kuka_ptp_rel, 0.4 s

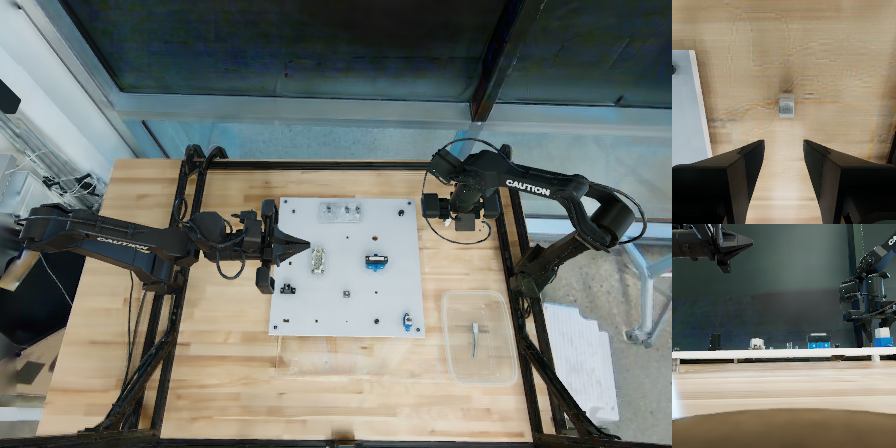R joints -44 86 54 -58 0 -134, 177 -169 69, 0 0 -100, -100 -1 0, 34. Camera 474 304 1031, 1 -43 -91, -100 -1 0

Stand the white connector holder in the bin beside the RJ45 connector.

PTP_REL {A1 -2.04, A2 1.83, A3 0.80, A4 0.99, A5 -0.02, A6 -1.97}
GRIP(35.3)
